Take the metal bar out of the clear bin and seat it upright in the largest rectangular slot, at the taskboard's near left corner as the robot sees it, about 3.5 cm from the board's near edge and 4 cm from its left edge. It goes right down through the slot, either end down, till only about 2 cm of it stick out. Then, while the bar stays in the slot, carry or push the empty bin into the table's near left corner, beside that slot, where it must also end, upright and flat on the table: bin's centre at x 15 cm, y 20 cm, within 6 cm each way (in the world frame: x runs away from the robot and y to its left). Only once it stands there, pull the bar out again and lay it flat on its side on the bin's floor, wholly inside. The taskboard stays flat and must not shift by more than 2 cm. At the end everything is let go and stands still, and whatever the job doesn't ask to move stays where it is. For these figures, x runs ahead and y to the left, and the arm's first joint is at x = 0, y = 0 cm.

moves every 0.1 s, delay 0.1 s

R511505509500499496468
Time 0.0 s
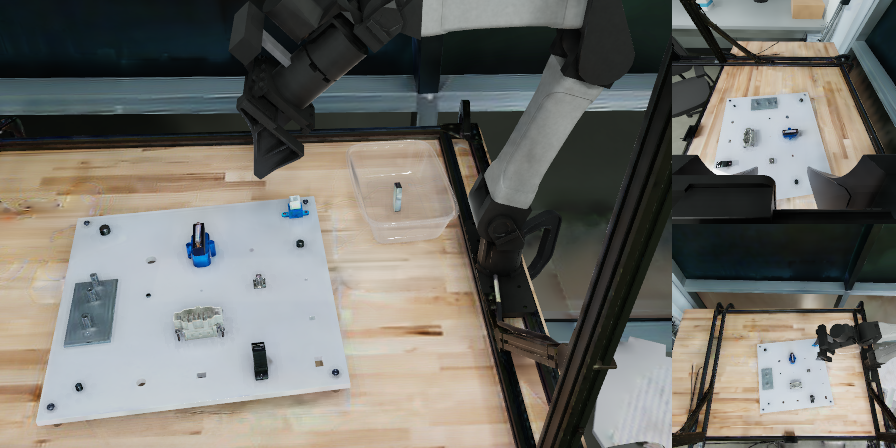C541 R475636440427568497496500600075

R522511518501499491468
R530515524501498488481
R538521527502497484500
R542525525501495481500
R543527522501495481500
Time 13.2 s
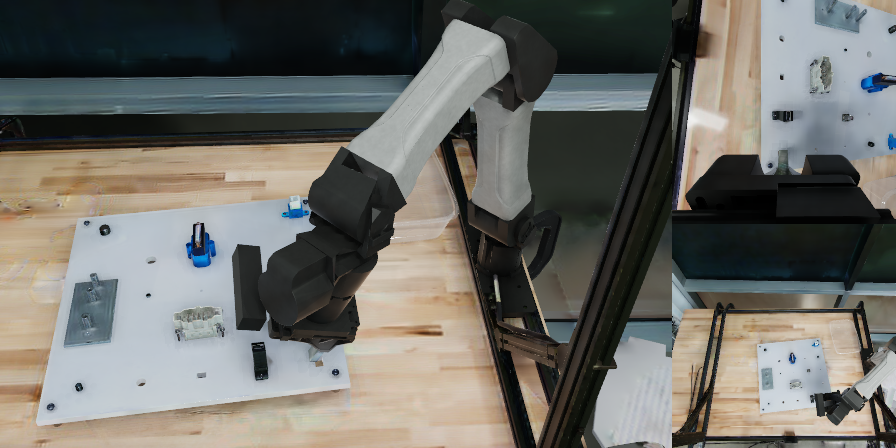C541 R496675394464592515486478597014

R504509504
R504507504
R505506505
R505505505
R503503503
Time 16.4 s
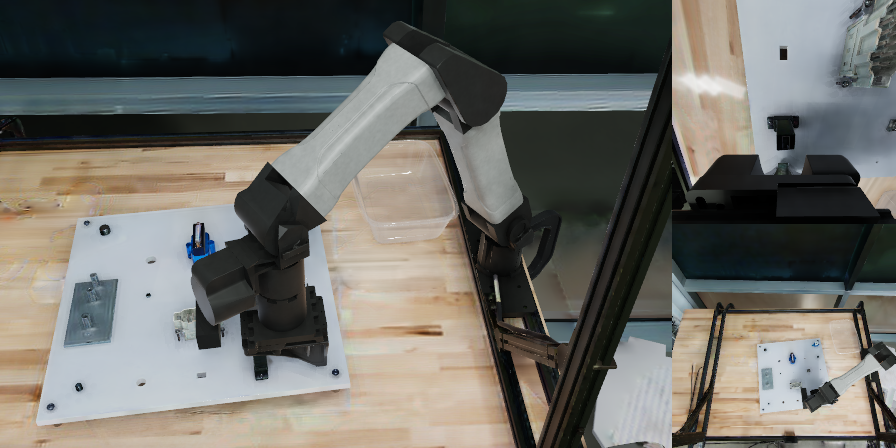C541 R495684396500600503486497599014

R498499499497500498490
R498499499497500498490
R498499499
R498499499
R498499499
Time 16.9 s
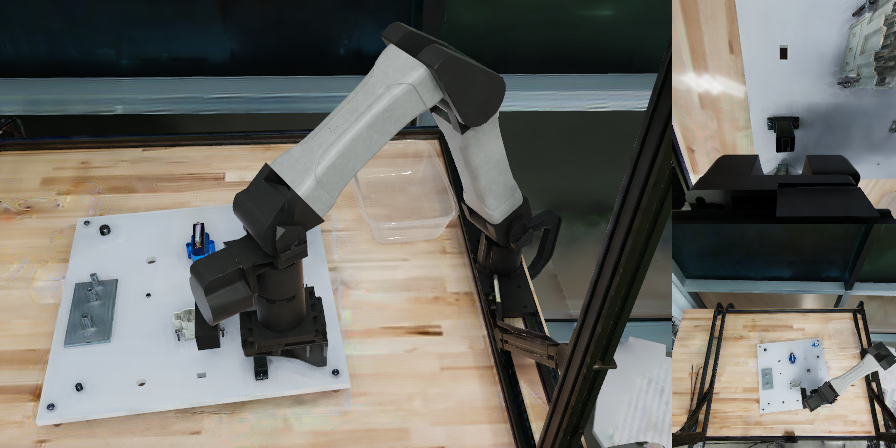C541 R495684396501600501486499599014

R498499498
R499499498
R499499498
hold
hold
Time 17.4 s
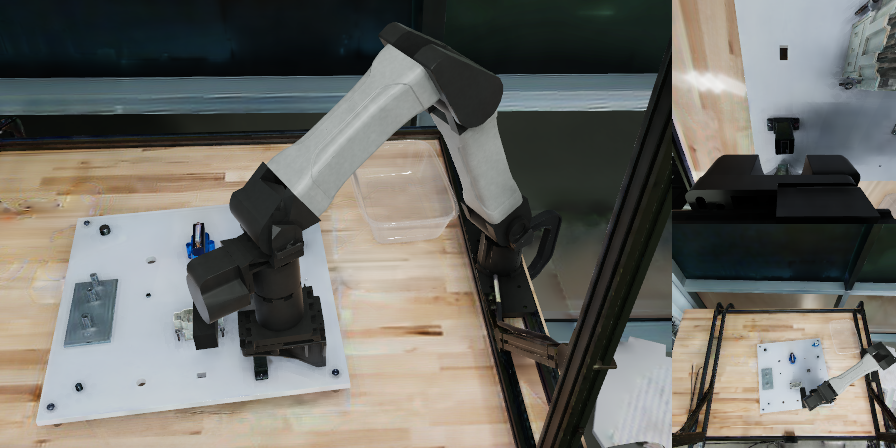C541 R495684396503600500486500599014

R499499499500500501527
R499499499500500501527
R499499499500500501525
hold
hold
hold
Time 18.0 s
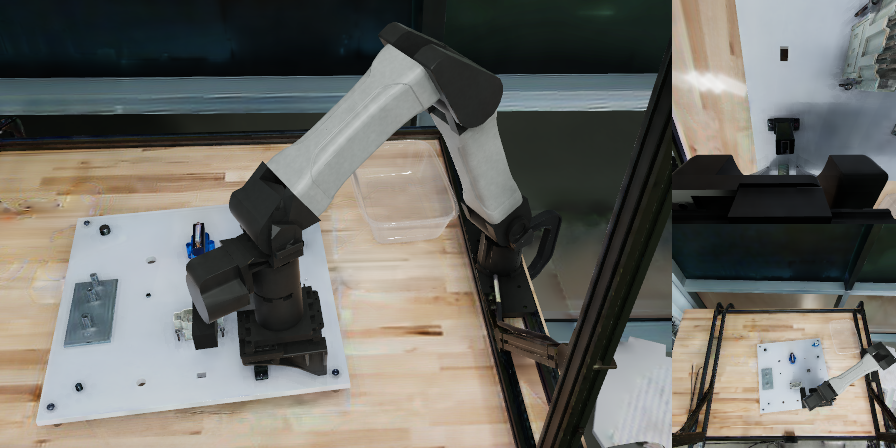C541 R495684396502600500486500599040

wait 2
R500485501
R500469501
R508458515502500500500
R519453530503500500500
R530463543505499499500
R534476552507499499500
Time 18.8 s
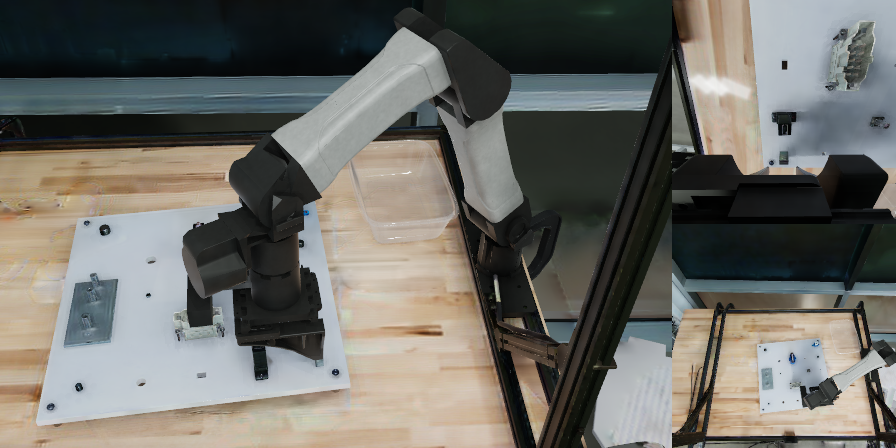C541 R494674397499600498486502599040

R535491554508499497500
R528499541508498497500
R524498538507498498500
R523496539506498500500
R526496546506498501500
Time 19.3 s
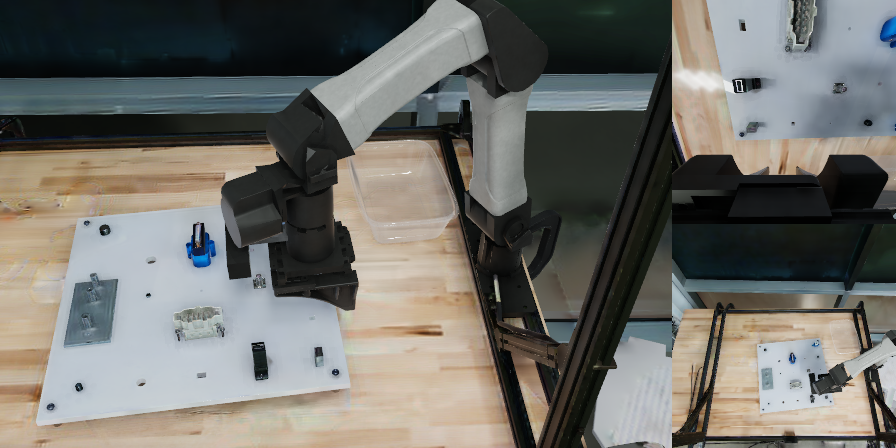C541 R504670412501600505486496599040

R521496538505498501500
R521496537506498501500
R522498538506497500500
R527498545506498500500
R522498537506498500500
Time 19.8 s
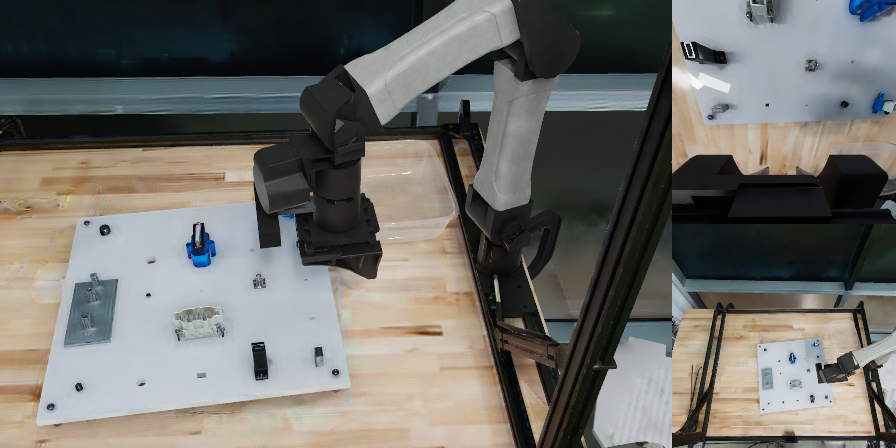C541 R512668425499600509486491599040

R523497536506497499500
R525499538506496499500
R530499545507497498500
R525499537506497498500
R524499535506496498500
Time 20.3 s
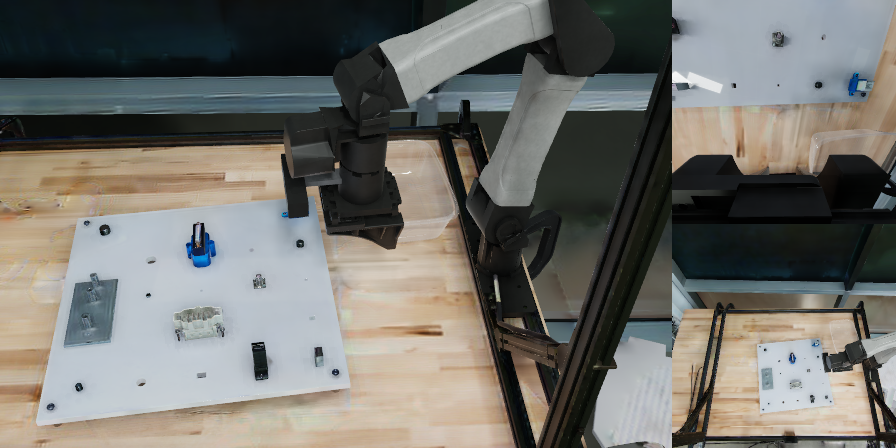C541 R519667439497599513486487598040

R524501534506496498500
R526502535506497498500
R523500531506497498500
R519501524505496497500
R518505519504496496500
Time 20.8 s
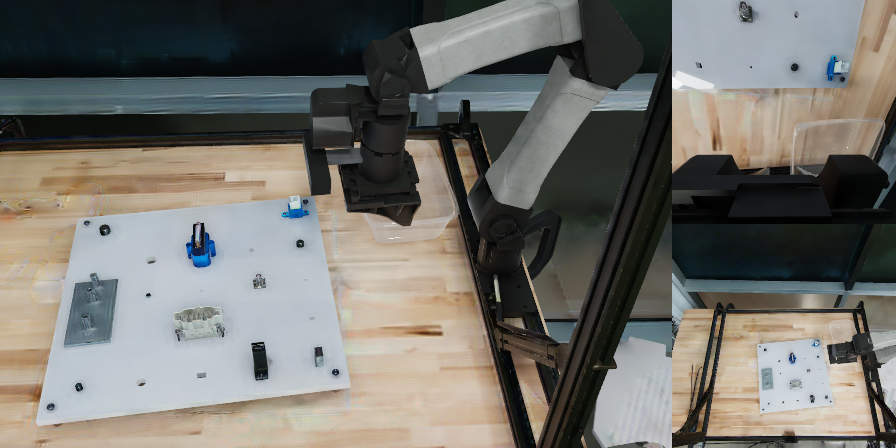C541 R524667450495598517486483597040

R517508516504497496500
R516509514504497497500
R512508513504498499500
R510508512503498500500
R509508511503499500500
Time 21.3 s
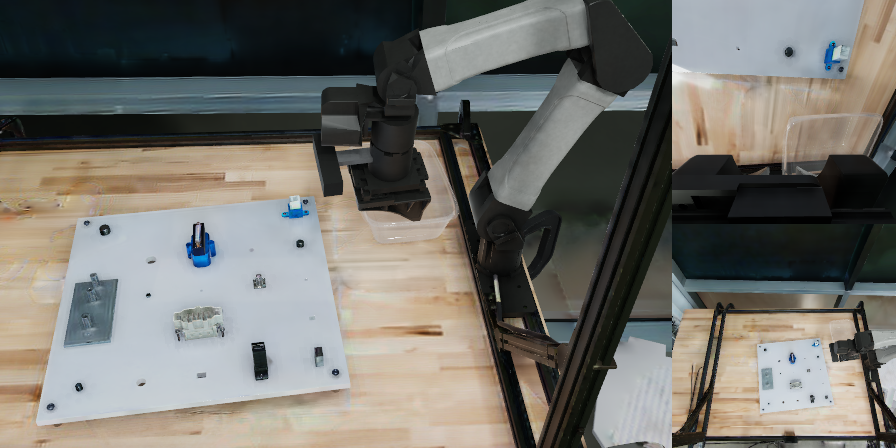C541 R528669454497598519483481597040

R509508511503499499500
R508507509503499499500
R506505507503499500500
R506504505
R506503505
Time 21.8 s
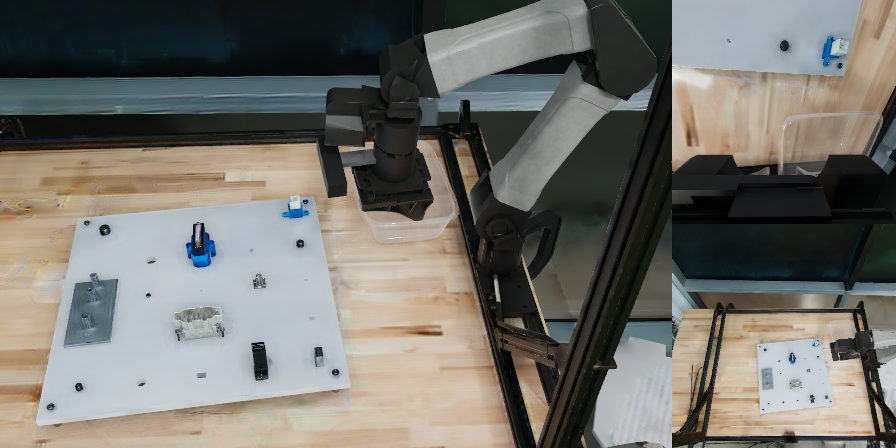C541 R529670456497598521482479596040

R506503504
R507503504
R506502503
R504501502
R502500501
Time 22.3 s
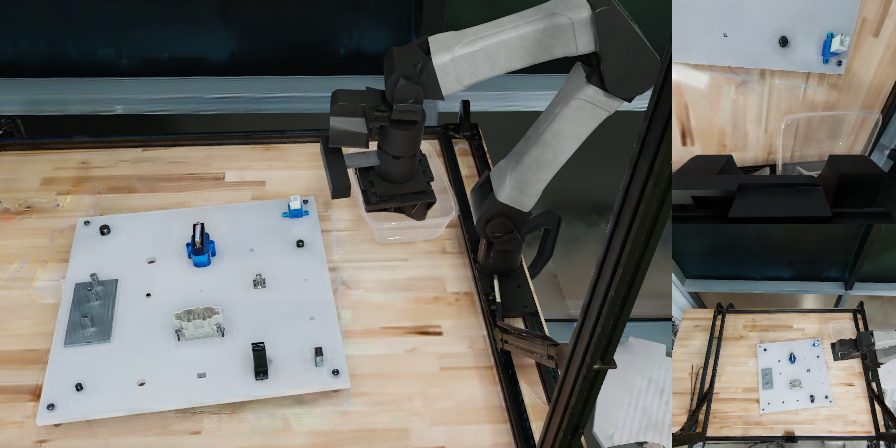C541 R530671457496597522482478596040

hold
hold
hold
R500508500500502499500
R499515501
R497519501500504499500
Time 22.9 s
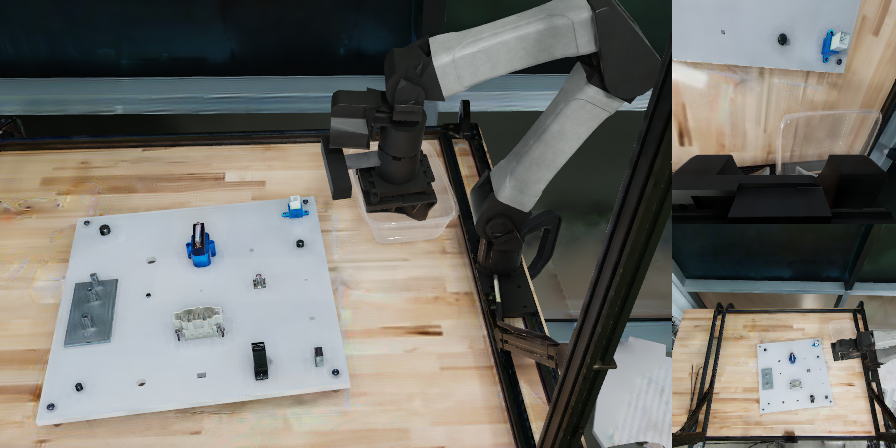C541 R531672457497597523482477596040

R494517500499504500500
R492512500500503502500
R492510499500503503500
R493510499500503502500
R494511499499504501500
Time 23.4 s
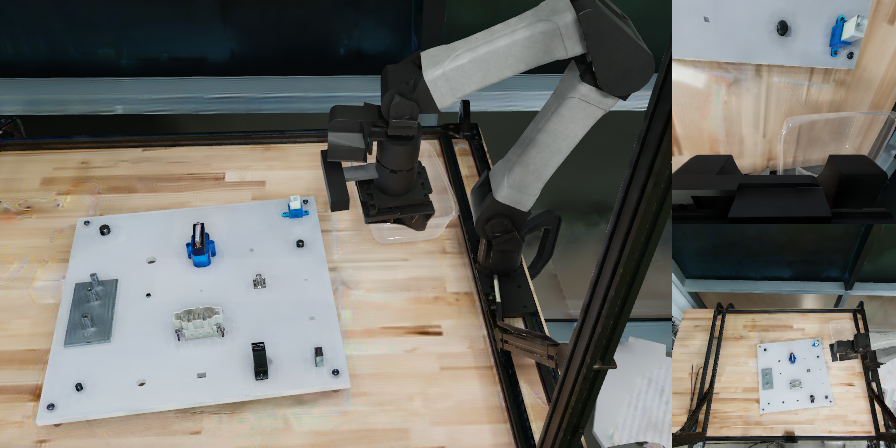C541 R531677458499597523484477596040

R494511499499504501500
R495511499500504501500
R495508499500503501500
R496506499
R496503499
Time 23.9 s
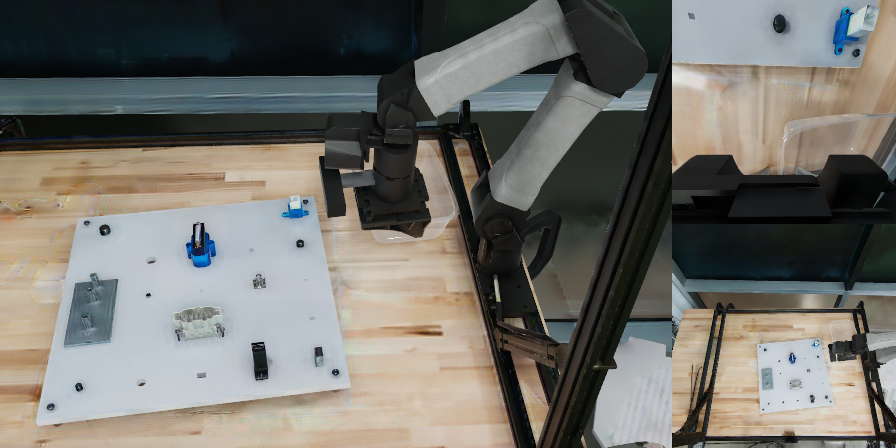C541 R530680458499597523486477596040

R497503499
R498502499
R498502499
R499502499
hold
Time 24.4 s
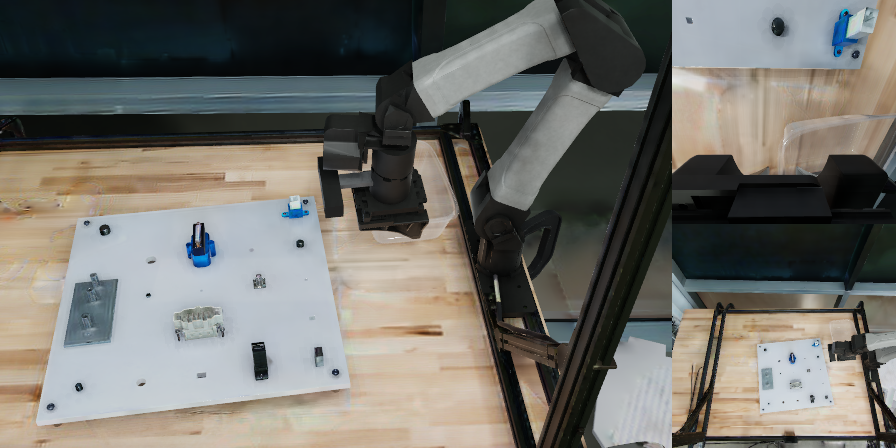C541 R529681458499597523488477597040

hold
hold
hold
hold
R500500499500500500495
R500500499500500500495
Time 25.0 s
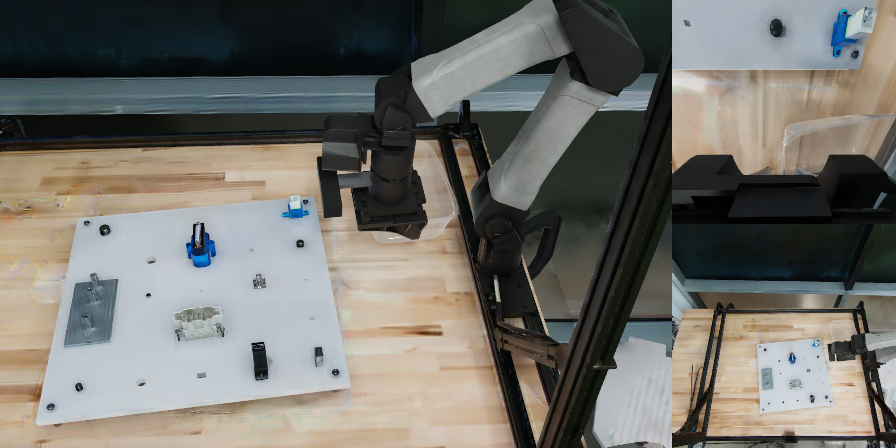C541 R529681458499597523489477597039

R500500500499500500490
R500500500500500500490
R500500500500499500490
R500500500500499500490
R500500500500500500490
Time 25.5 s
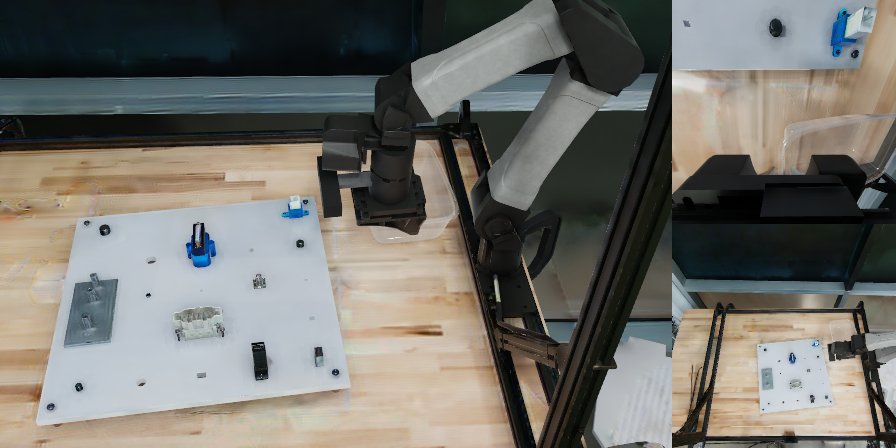C541 R529681458499597523489477597017

R500500500500500500495
R500500500500499500495
R500500500500499500495
R500500499499500500495
R500500499499500500495
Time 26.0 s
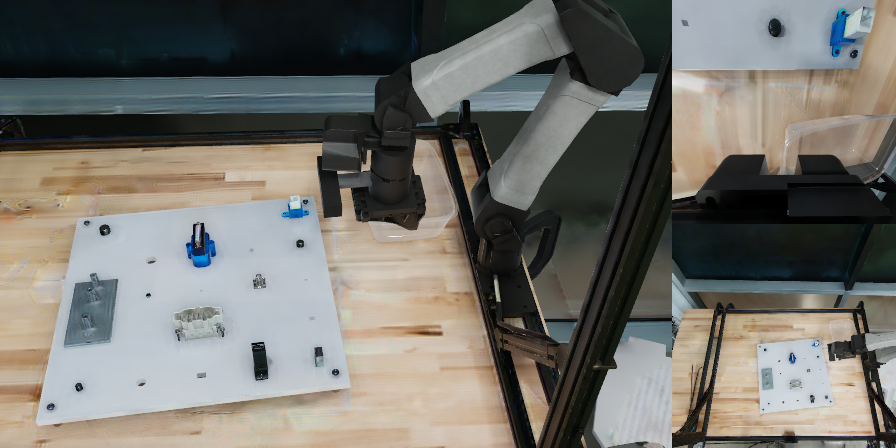C541 R529681458499597523489477597007

R500499486499500500505
R500498473
R501498461499502500500
R502497455498505500500
R501496455498508500500
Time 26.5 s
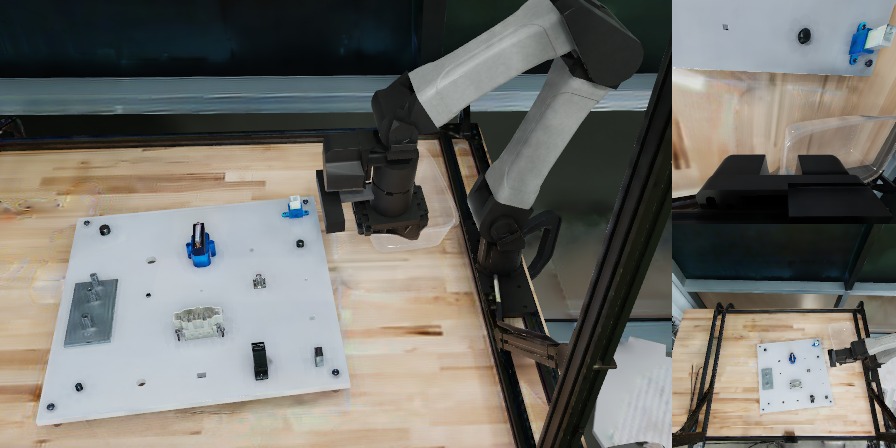C541 R529681451498597525483475595007

R499496452497509501500
R499496450497509501500
R499496448497509502500
R498496461497509502500
R498496461497509502500
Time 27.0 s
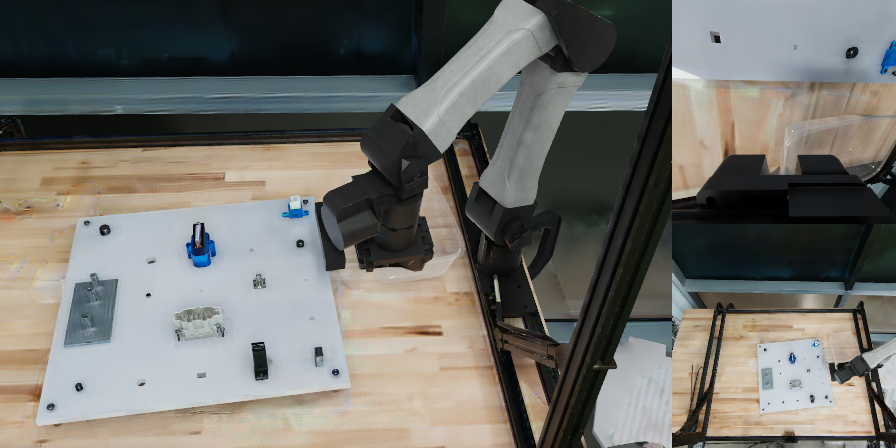C541 R529681434498596526484474595006

R499496459497509501500
R499496451497507501500
R498496461496506501500
R498496460496507501500
R499496458497506501500
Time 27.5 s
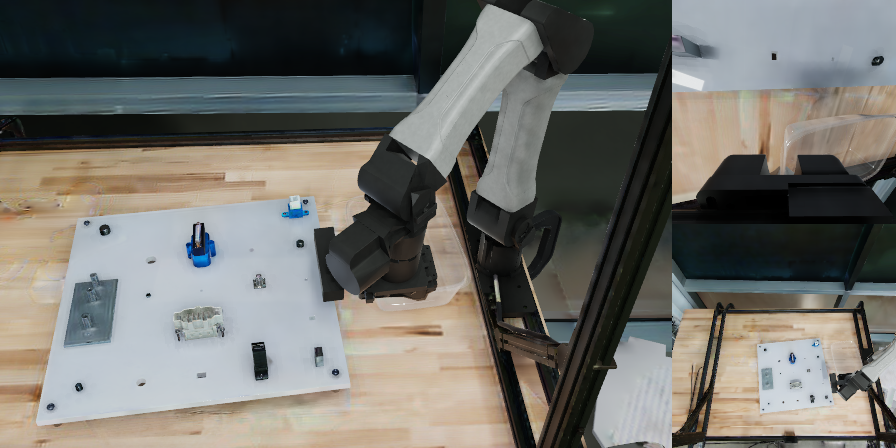C541 R529681421498596526487474596006

R499497449497505501500
R499497460497504501500
R499497461497505500500
R500496459497505500500
R499497450497505500500
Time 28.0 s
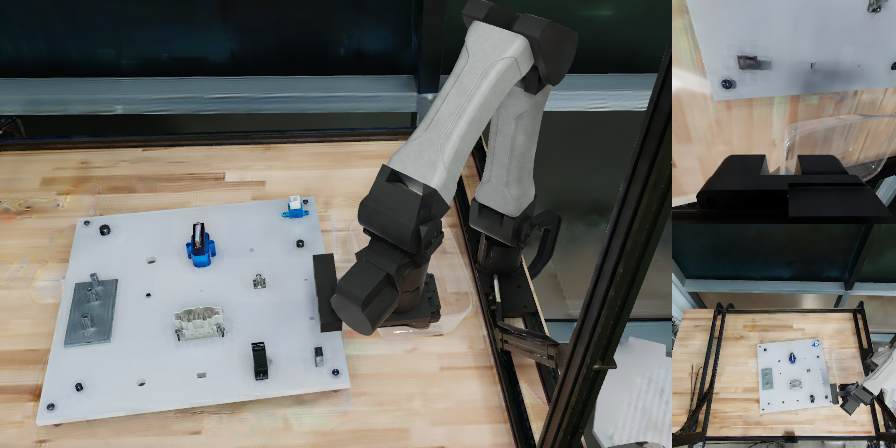C541 R528681407498596527489473596006

R501497460497504500500
R501497460497504500500
R501497460498504499500
R500497451498503499500
R501497461497503500500
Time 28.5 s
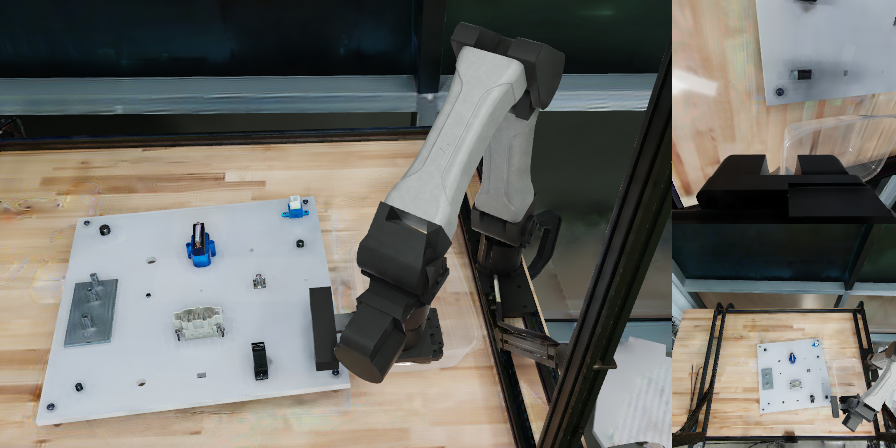C541 R528681392498596526490474596006

R502498463497503500500
R503498466498503499500
R501499463499503499500
R502499465498502499500
R502499474498503499500
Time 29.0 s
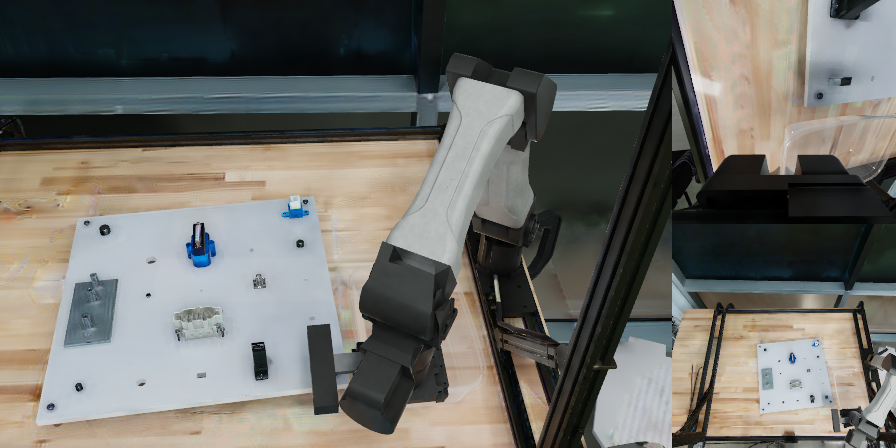C541 R528682380497597526490474596006

R502500478498503499500
R502500480
R502500480
R502500480
R502500481
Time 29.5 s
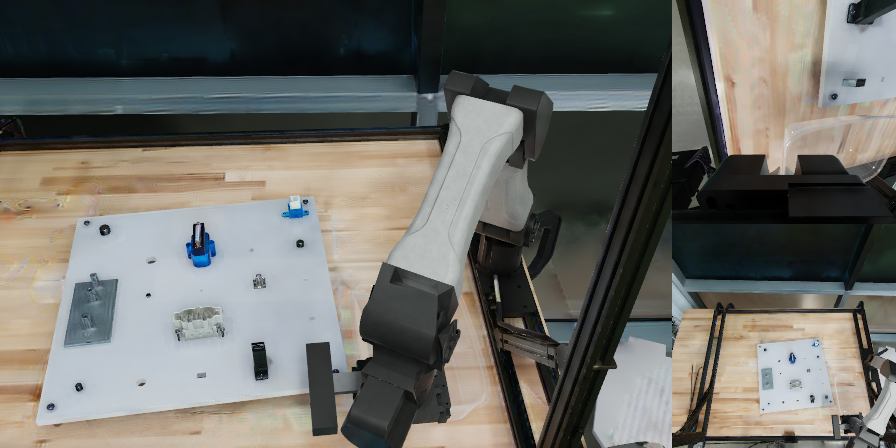C541 R528682373498596526491474596006

R502501481
R502501481
R502501483
R502501485
R501501488
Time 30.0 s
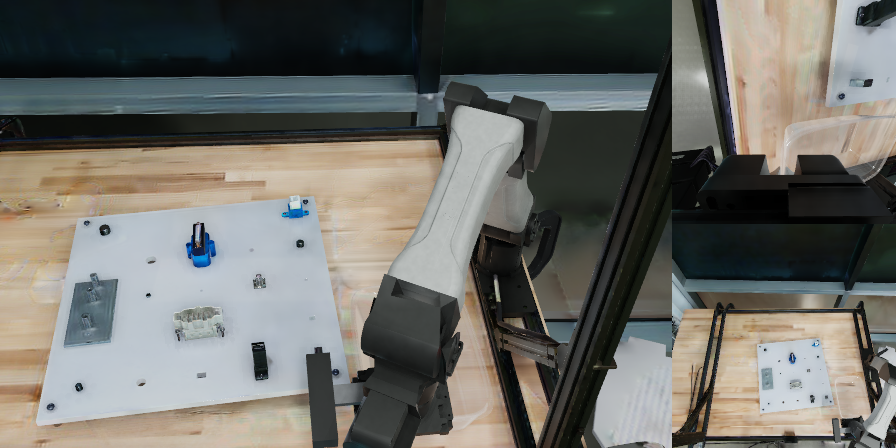C541 R528682370498596527491473596006

R501501489
R501501489
R501501489
R501501490
R501501492
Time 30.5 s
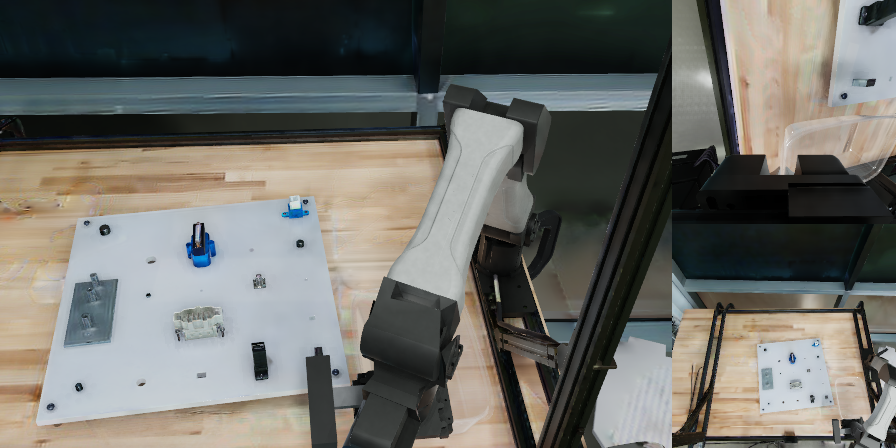C541 R528682369498597526492474596006

R501501495
R500501497
hold
hold
R501500499500500500530
R501500499500500500530
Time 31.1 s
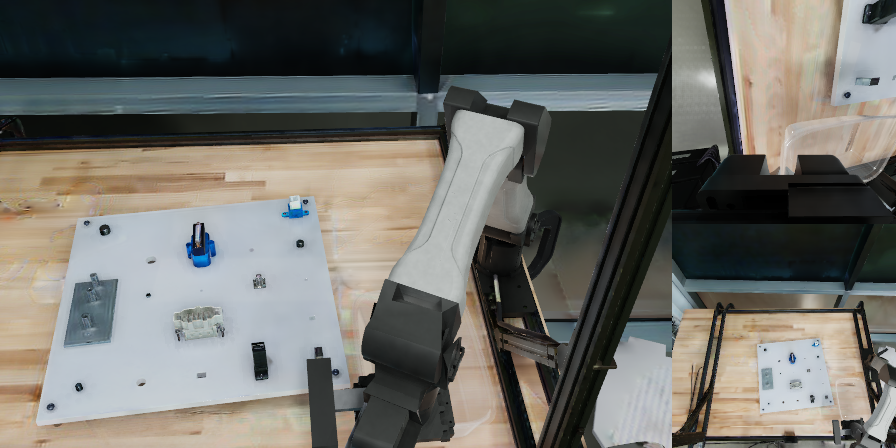C541 R528682368499597525492475597011

R500500500500499500520
R499498505
R498498506
R498498506
R498485505497499500500
R499473504491499500500
R498457505484499500500
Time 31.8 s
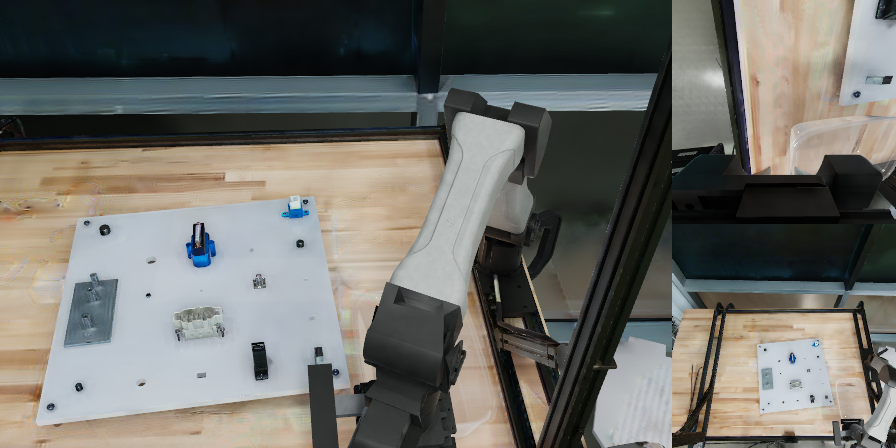C541 R529682366500598522492478597036

R496443507478499501500
R484452517480499508500
R476470526485498514500
R478490526493497513500
R473499527497497517500
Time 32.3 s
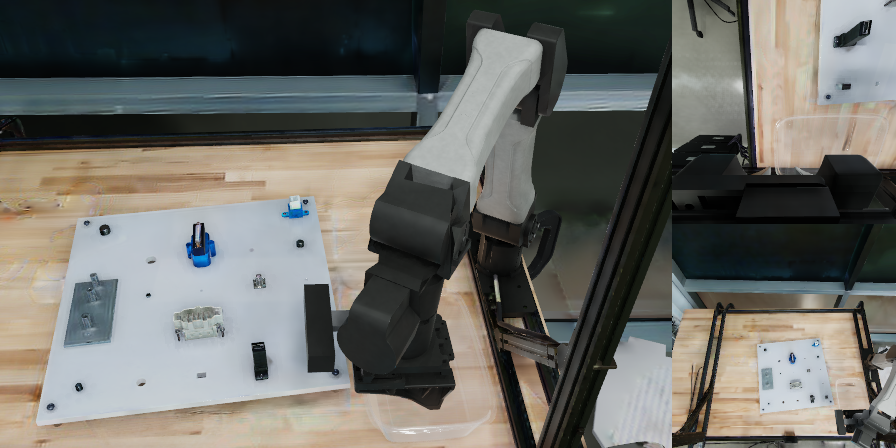C541 R526665371493600501493499600036

R467501527497497520500
R470498526497497519500
R466494529496498522500
R462493529496497524500
R467496527497498521500
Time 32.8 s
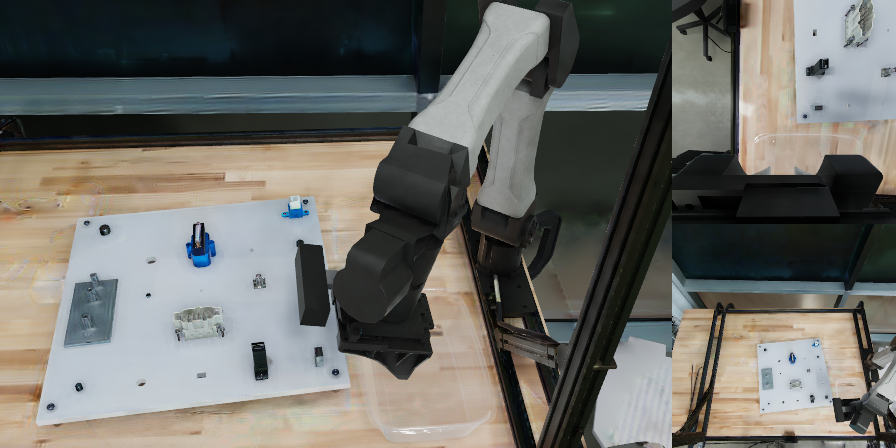C541 R518666381477597498490500600036

R465497528497498523500
R463499526497498524500
R468499523497498521500
R469503517498498520500
R472506510497498519500
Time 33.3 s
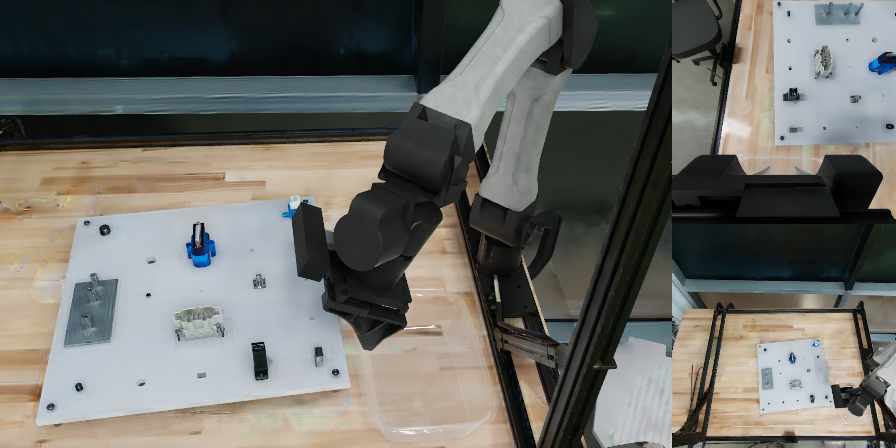C541 R508668393454589494488500599036

R475510508498498518500
R478508508498499516500
R481501504497500514500
R483499503497500512500
R485499503497501511500
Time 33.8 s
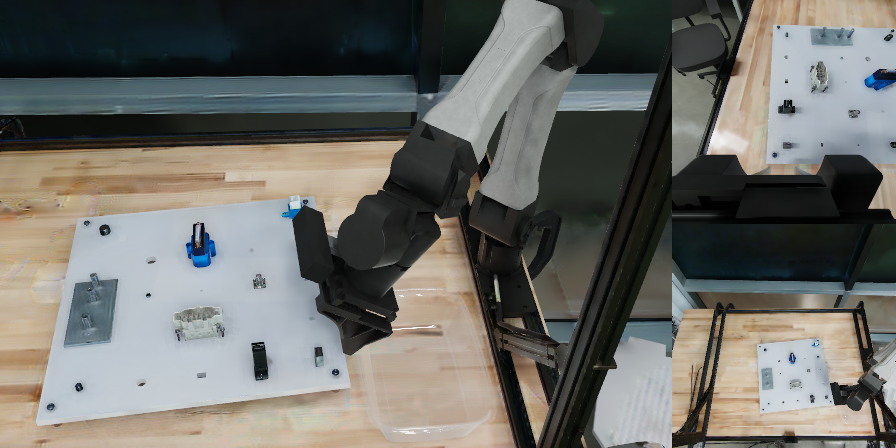C541 R502673395442581491485500599036

R487501505498501510500
R489503507499501509500
R489503507499501509500
R489502506499501509500
R490500506499501508500
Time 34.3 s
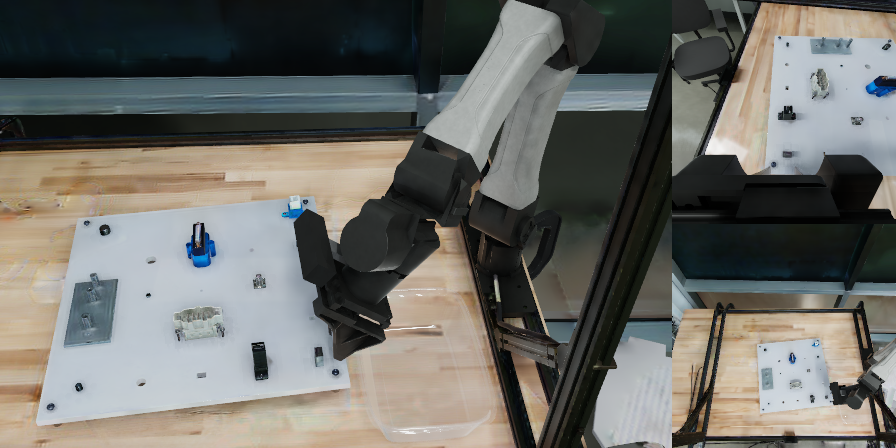C541 R499676395436576489484500599036

R492497505499501506500
R494496505499502505500
R495496506499502504500
R497497507500502503500
R498498507500502503500
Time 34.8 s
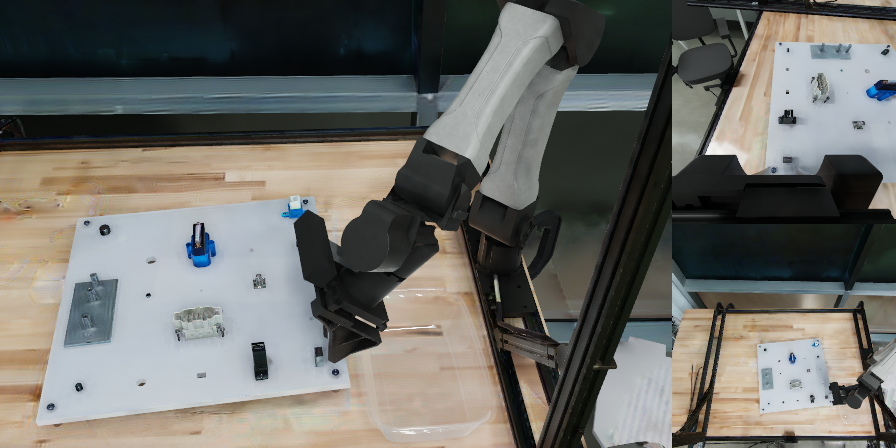C541 R498676395433574488484501599036

R498498507
R499499504
R499499502
hold
hold
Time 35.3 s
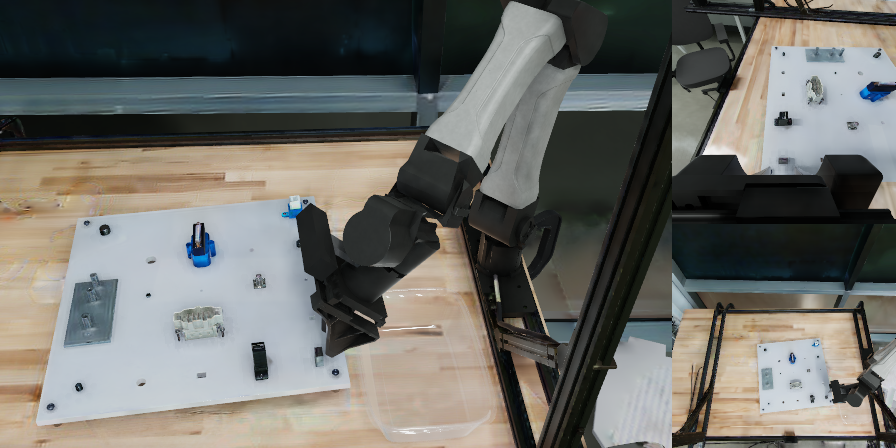C541 R497676396431572490485500599036

hold
R497506500
R495511499
R493514499
R494516498
R495515497
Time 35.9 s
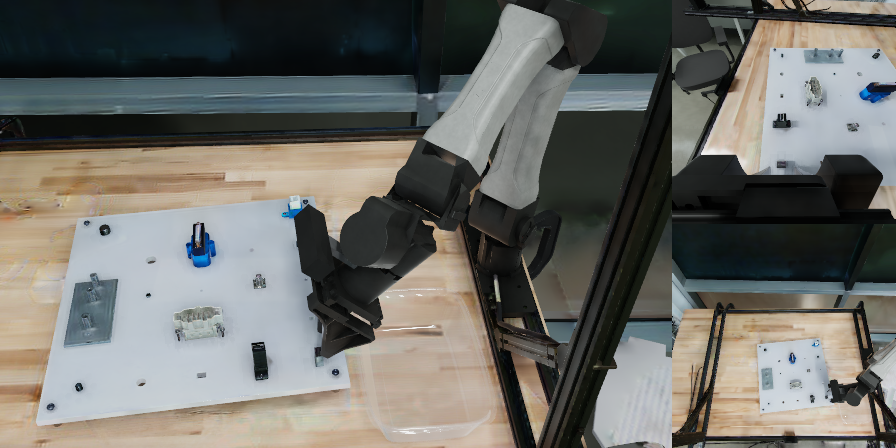C541 R495677397430571490486501599036

R496514497
R496513496
R496514496
R497514496500499497500
R499512496500498497500
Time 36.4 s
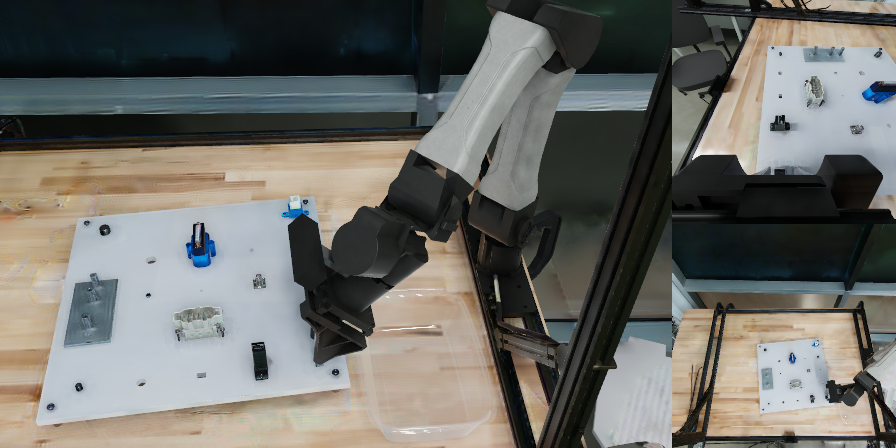C541 R493680397430570491487500599036

R501509496500498497500
R502508496500498497500
R502508497500498497500
R503508497500498497500
R503508497500498497500
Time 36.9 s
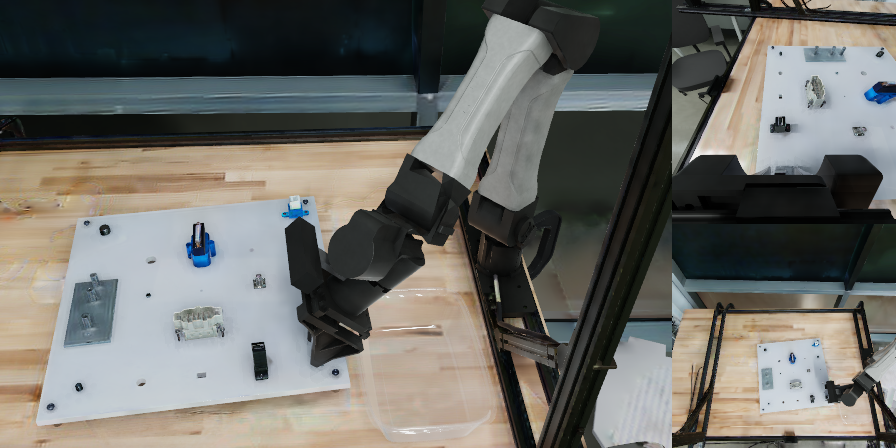C541 R492681397430570490487500599036

R503507498500499497500
R502505499
R501502499
hold
hold
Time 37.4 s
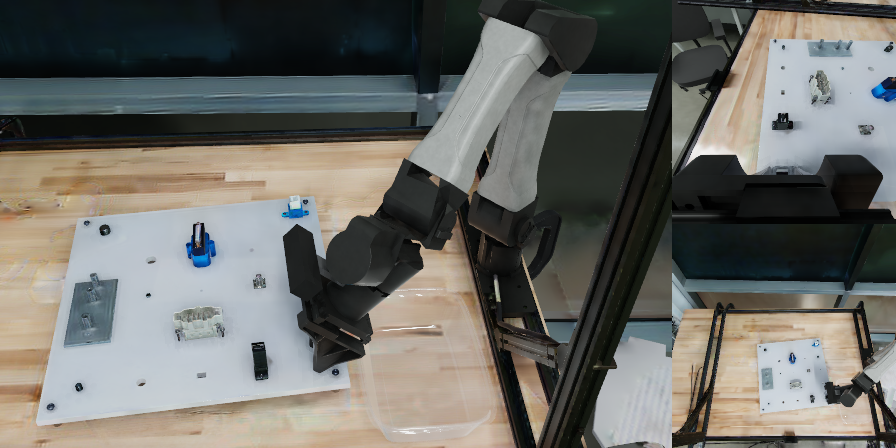C541 R493683396432572489485500599036

hold
R500500500500500500495
R500500500500500500495
R500500500500500500493
R500500500500500500493
R500500500500500500493
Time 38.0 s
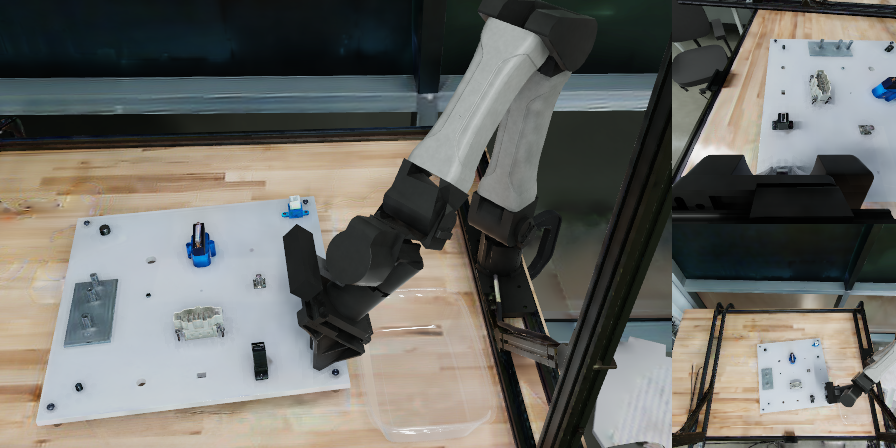C541 R493683396432572489485500599024

R500500500500500500493
R500500500500500500493
R500500500500500500494
R500500501500500500495
R500500501500500500495
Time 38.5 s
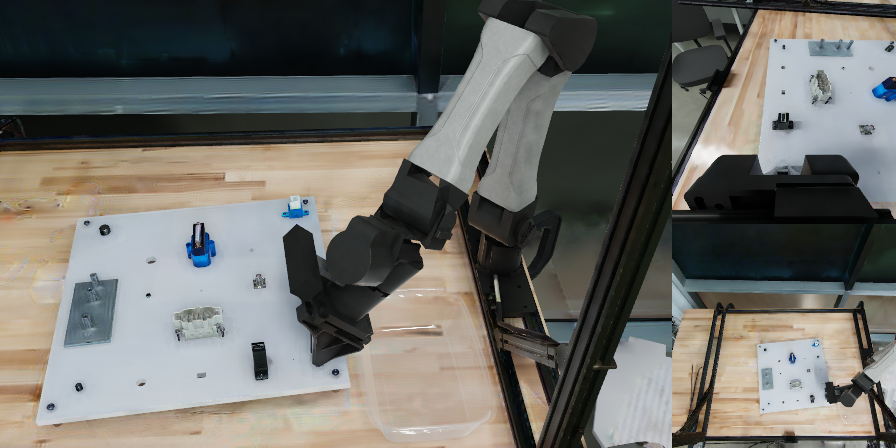C541 R493683396432572489485501599014

R497494499500500500507
R495488498
R495479498
R495470498
R497463498501498500500
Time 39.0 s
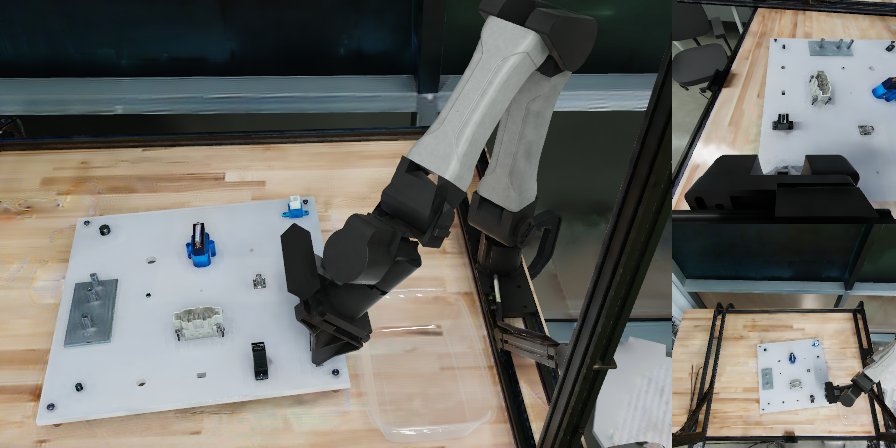C541 R493682396433573490485500599014

R500458499502496499500
R505456500504490496500
R510458501506485493500
R518464502509481490500
R525470503511479488500
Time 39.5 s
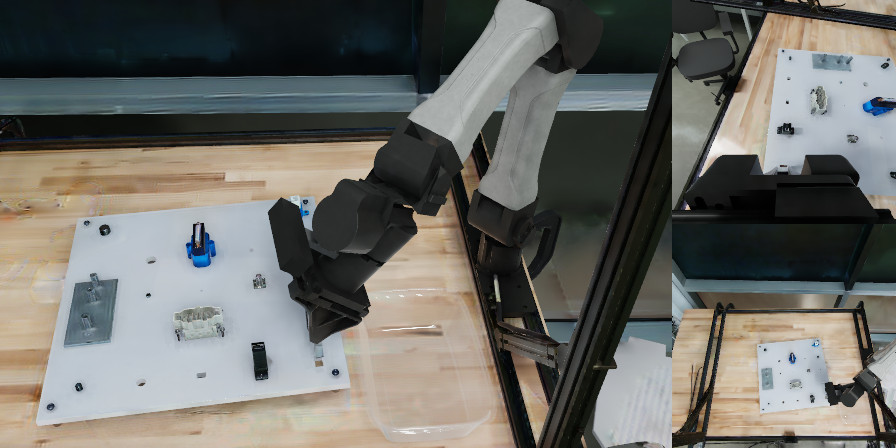C541 R493670395437577487477498597014

R533481502512478487500
R538488501512477486500
R542493500511476486500
R543494498511476486500
R541494497510477487500
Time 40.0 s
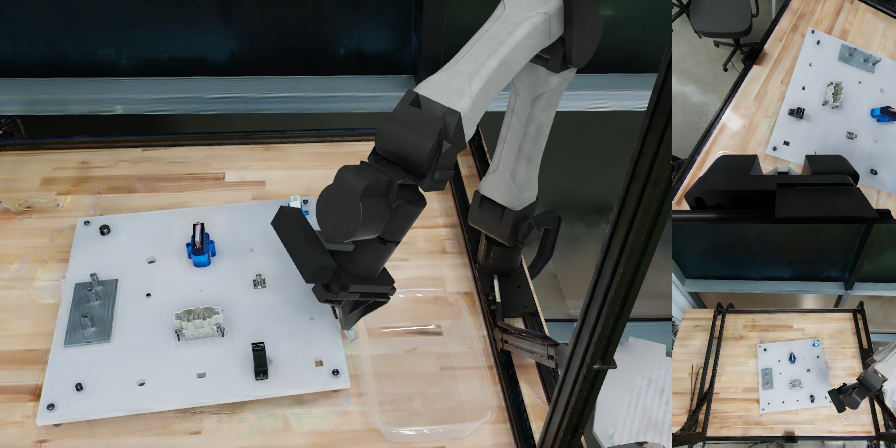C541 R504666395455588485453491588014

R540494496510477488500
R538497496510477487500
R536500497511477487500
R531507498511478487500
R526513499511478487500
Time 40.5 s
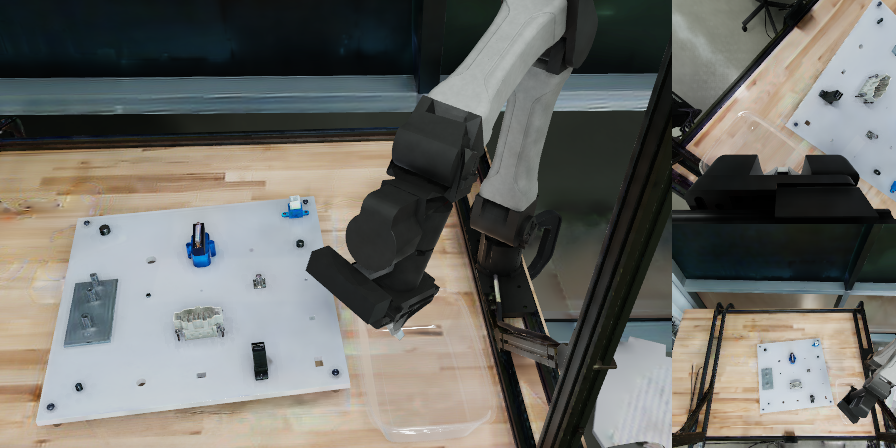C541 R518667394474596486430491570014

R521519500510478487500
R518522500509477487500
R516523499509477488500
R516525500509477488500
R514526500507480490500
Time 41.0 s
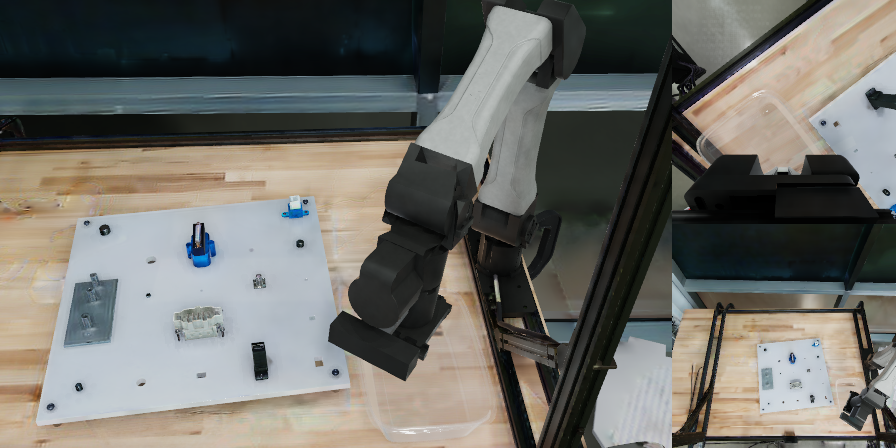C541 R525676395493600496414496550014

R512524501505484492500
R508516500502489496500
R504513496500493498500
R501512494499495500500
R500512494499496500500
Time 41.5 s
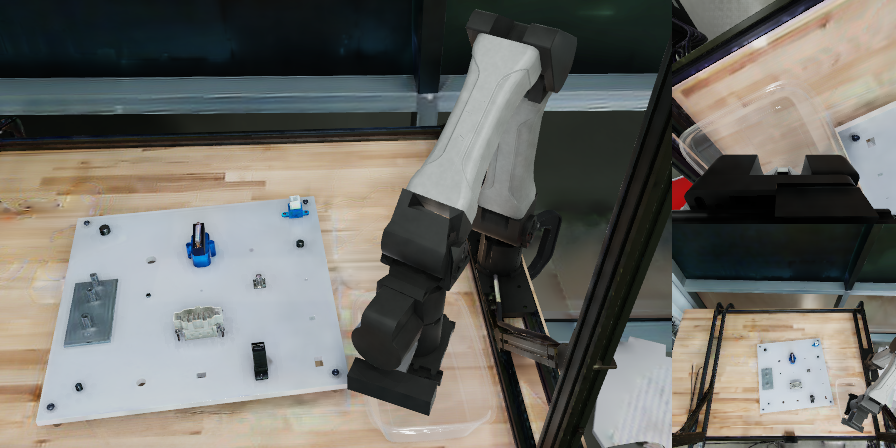C541 R528684396502600502407501538014

R501511494499497500500
R501509493
R500510492
R500512491
R500512491
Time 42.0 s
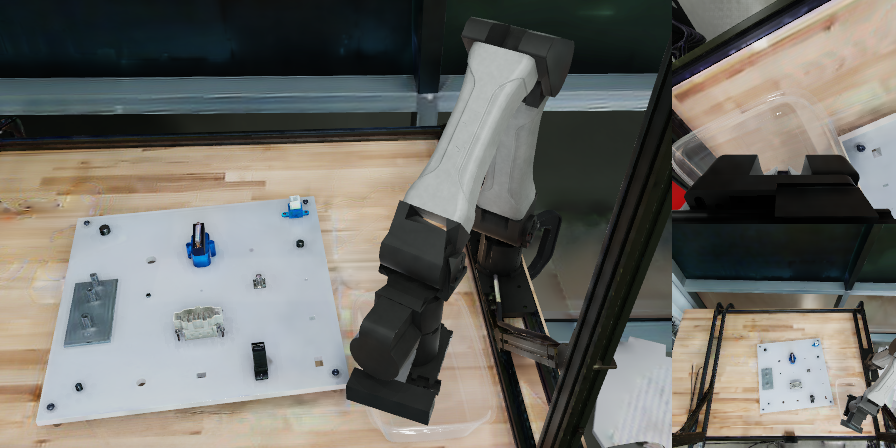C541 R528687395502600502407501537014

R501511492
R501508494
R502505496
R502503496
R502503497
